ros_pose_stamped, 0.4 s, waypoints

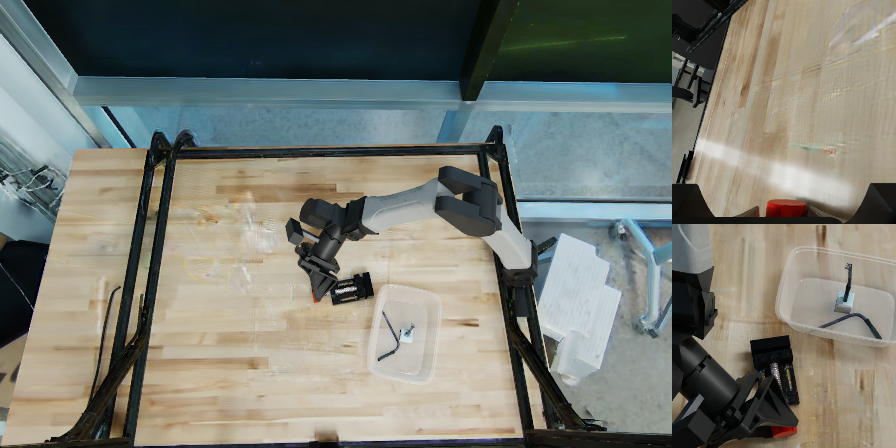R 482 37 28, 53 66 -54, 17 -70 -69, 42. Camera 446 319 1074, -1 -40 -92, -100 1 0
pose: {position: {x: 0.4816, y: 0.0371, z: 0.0277}, orientation: {x: -0.876, y: 0.030, z: -0.289, w: 0.384}}
gripper: {position: 0.0419}

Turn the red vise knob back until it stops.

pose: {position: {x: 0.4817, y: 0.0372, z: 0.0278}, orientation: {x: -0.876, y: 0.030, z: -0.289, w: 0.385}}
gripper: {position: 0.0183}
